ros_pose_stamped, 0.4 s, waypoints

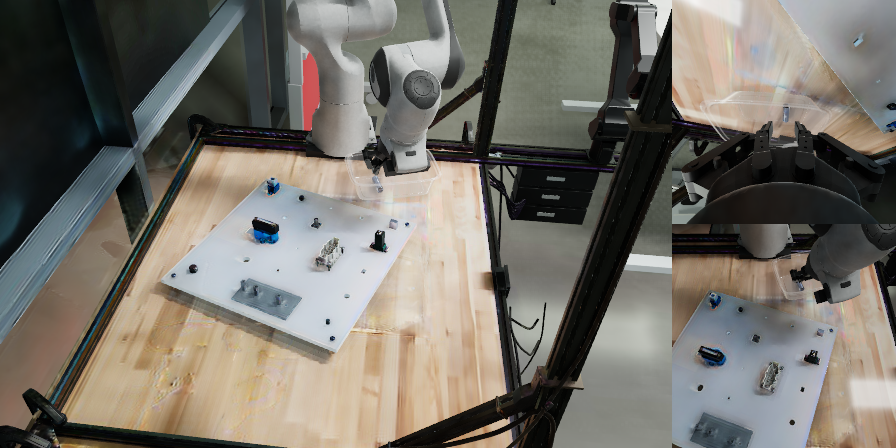R 206 127 85, -49 -18 -85, 34 -94 0, 36. Camera 1344 152 843, -77 -9 -63, -12 99 0
pose: {position: {x: 0.2063, y: 0.1269, z: 0.0852}, orientation: {x: 0.947, y: 0.168, z: -0.268, w: 0.045}}
gripper: {position: 0.0358}

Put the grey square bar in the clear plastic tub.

pose: {position: {x: 0.3105, y: 0.1443, z: 0.1392}, orientation: {x: 0.994, y: -0.019, z: -0.110, w: -0.003}}
gripper: {position: 0.0409}
